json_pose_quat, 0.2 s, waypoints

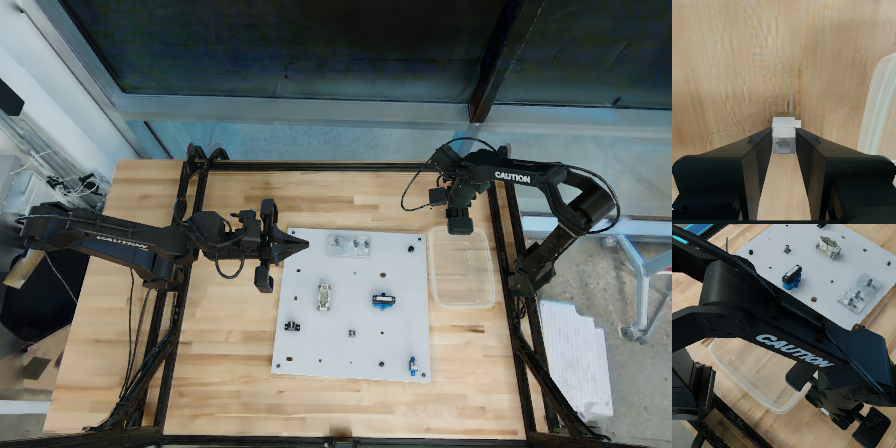R 161 -204 35, 0 1 -100, 1 100 1, 18. Camera 467 290 1047, 1 -41 -91, -100 -2 -1
{"arm": {"position": [0.161, -0.204, 0.035], "rotation": [0.000, 0.004, 1.000, 0.006], "gripper": 0.018}}

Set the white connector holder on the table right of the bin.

{"arm": {"position": [0.161, -0.203, 0.030], "rotation": [0.000, 0.005, 1.000, 0.007], "gripper": 0.000}}
